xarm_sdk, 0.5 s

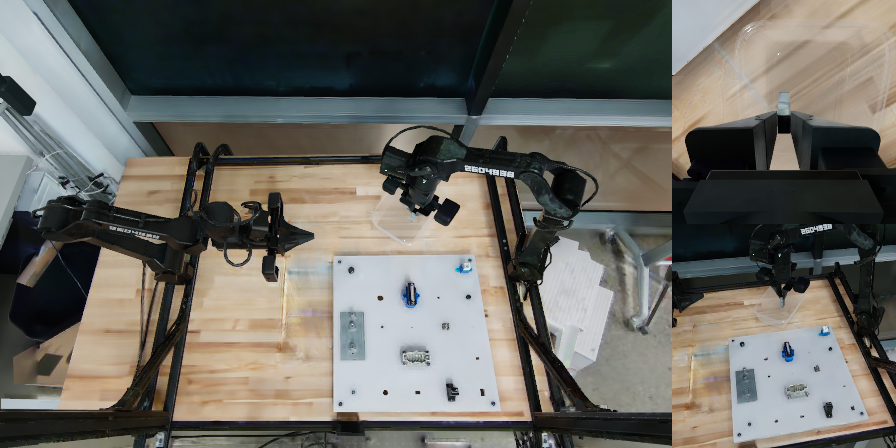R 286 -129 121, 0 1 -100, 81 -58 -1, 10. Camera 469 335 1022, 2 -43 -90, -100 0 -2
arm.set_servo_cartesian([285.8, -128.8, 121.5, -179.6, -0.3, 54.5])
arm.set_gripper_position(105)

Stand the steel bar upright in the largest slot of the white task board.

arm.set_servo_cartesian([271.6, -54.7, 143.9, -176.4, -1.7, 60.6])
arm.set_gripper_position(0)
